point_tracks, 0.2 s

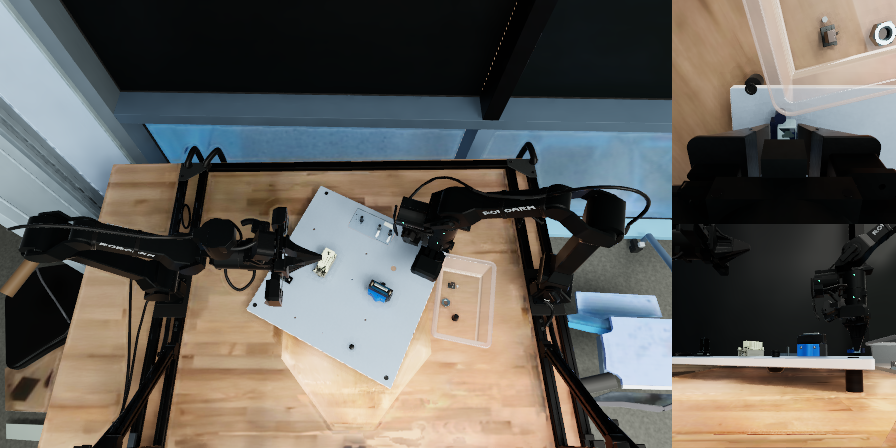R 238 70 1069, 3 42 91, -44 82 -36, 22. Camera 1054, -2 -43 -90
0: (442.6, 232.9, 0.960)
1: (436.3, 245.3, 1.076)
2: (430.0, 259.9, 1.061)

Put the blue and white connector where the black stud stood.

0: (443.7, 234.1, 0.962)
1: (436.0, 248.6, 1.076)
2: (431.7, 258.5, 1.066)
